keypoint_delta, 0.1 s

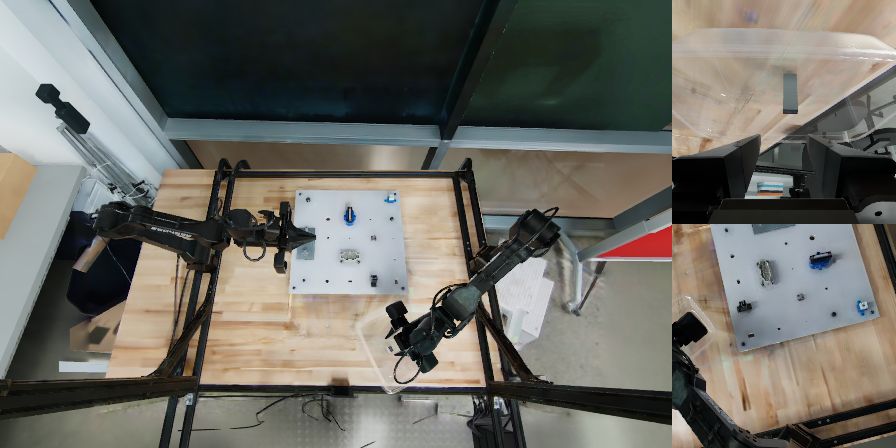R 156 951 61, -56 77 -29, 46 1 -89, 44. Camera 1041, 0 91 42, 100 1 0

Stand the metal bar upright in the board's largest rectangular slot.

R497503496509506497504505507
